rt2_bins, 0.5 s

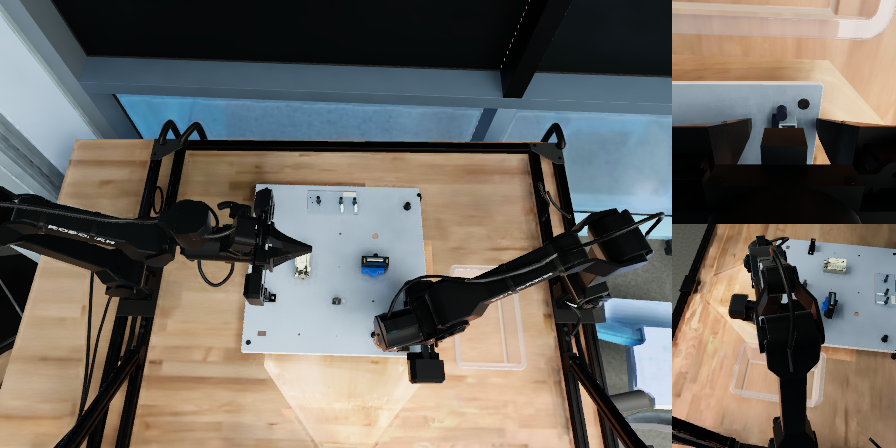R 329 104 44, 9 0 -100, -3 100 0, 59. Camera 472 302 1004, 2 -42 -91, -100 -3 -1

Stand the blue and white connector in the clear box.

0 128 129 128 129 128 128 246
